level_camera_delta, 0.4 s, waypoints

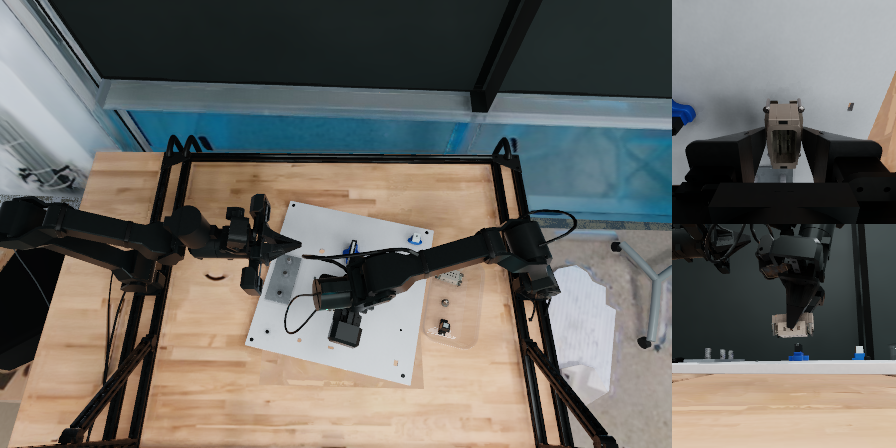R 17 931 233, -25 97 6, -25 0 -97, 33. Camera 1022, 0 91 42, 100 0 0

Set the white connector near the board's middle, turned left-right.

R532504519496554495467
